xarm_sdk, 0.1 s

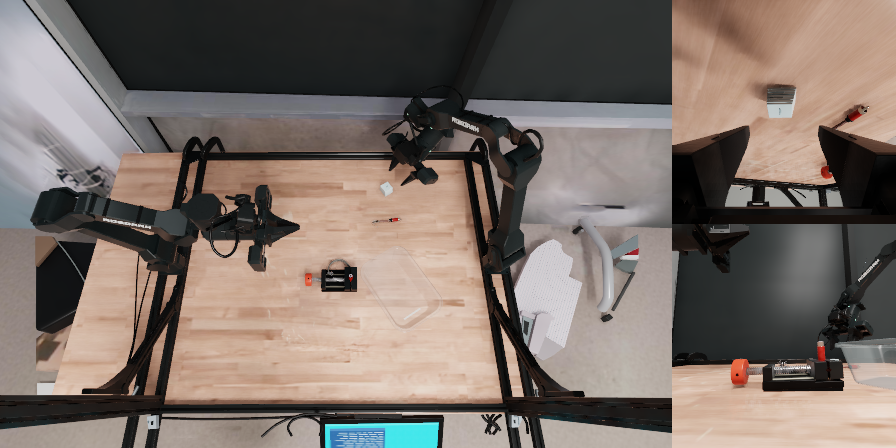R 266 -261 66, 48 30 -83, -53 85 0, 58. Camera 452 344 1028, 0 -42 -91, -100 -1 0
arm.set_servo_cartesian([266.4, -261.2, 65.8, 179.7, 34.4, -148.2])
arm.set_gripper_position(615)

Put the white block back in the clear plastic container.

arm.set_servo_cartesian([268.6, -260.0, 65.2, 179.9, 33.0, -148.1])
arm.set_gripper_position(616)
